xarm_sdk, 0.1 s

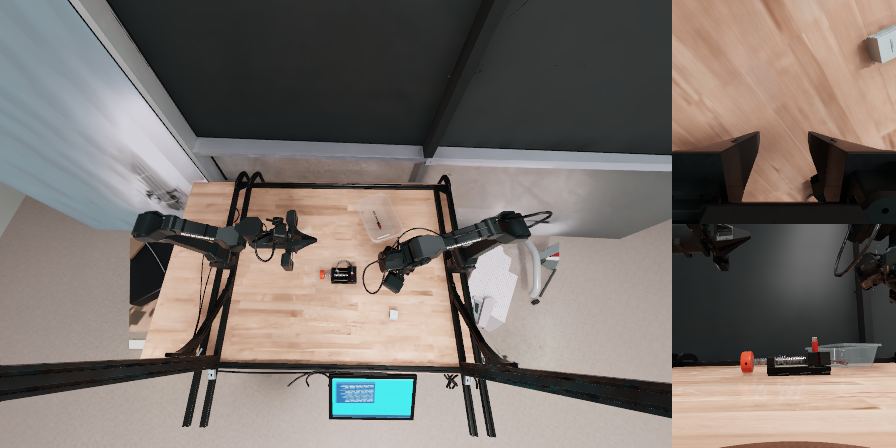R 250 54 89, 10 2 -99, 54 84 7, 42. Camera 460 315 1058, 2 -42 -91, -100 -3 -1
arm.set_servo_cartesian([249.6, 53.7, 89.3, 175.9, 4.2, 146.8])
arm.set_gripper_position(453)

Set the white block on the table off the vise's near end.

arm.set_servo_cartesian([243.2, 84.0, 87.5, 176.6, 7.1, 152.9])
arm.set_gripper_position(504)
